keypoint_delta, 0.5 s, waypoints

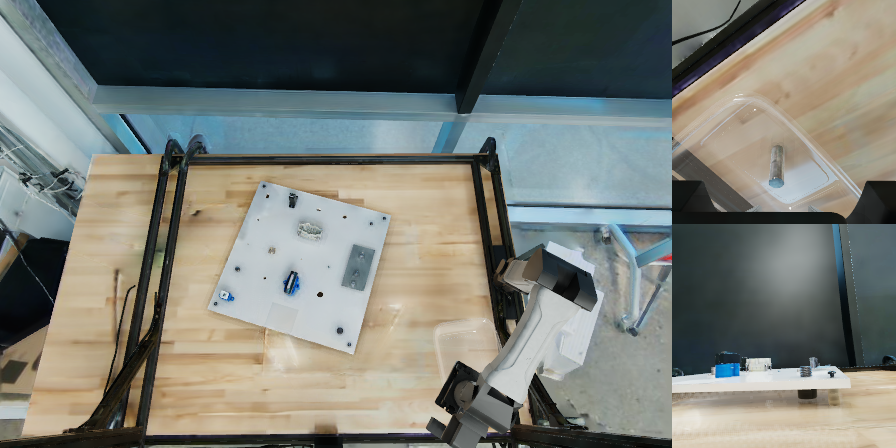R 302 989 63, 8 99 13, -85 0 53, 40. Camera 1081, 1 92 39, 100 -1 0

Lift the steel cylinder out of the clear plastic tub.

R499553485507496526518496516
